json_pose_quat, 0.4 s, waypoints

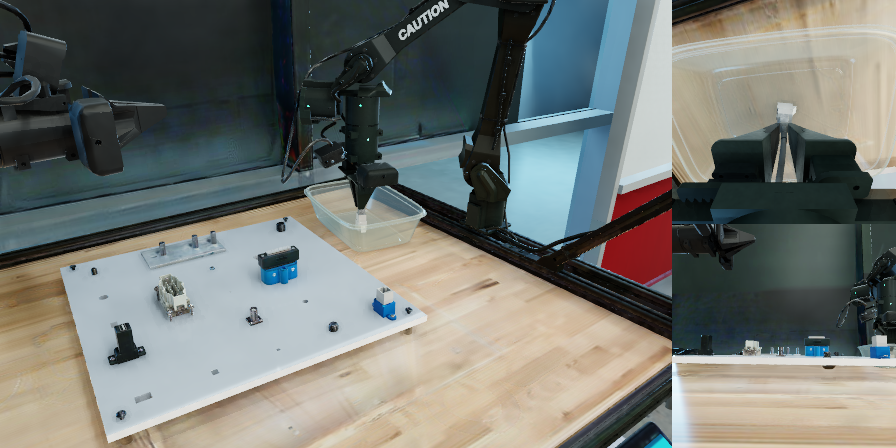R 158 -154 58, 0 -1 -100, 25 97 -1, 8. Camera 699 557 402, -52 -76 -40, -83 56 0
{"arm": {"position": [0.158, -0.154, 0.058], "rotation": [0.002, 0.128, 0.992, -0.004], "gripper": 0.008}}

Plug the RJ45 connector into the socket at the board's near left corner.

{"arm": {"position": [0.162, -0.150, 0.092], "rotation": [0.002, 0.126, 0.992, -0.004], "gripper": 0.000}}
